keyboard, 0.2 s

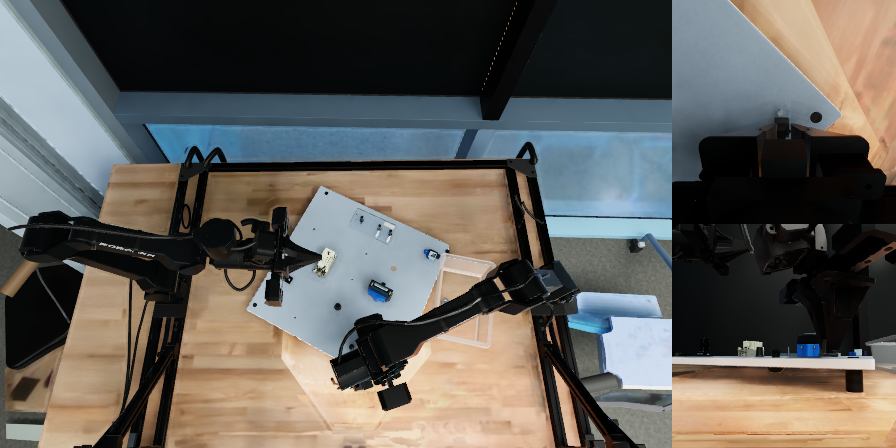R 78 1004 132, 0 100 1, 30 1 -95, 11. Camera 1054, -2 90 43, 100 2 0

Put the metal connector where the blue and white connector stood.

> f1 q1 z15
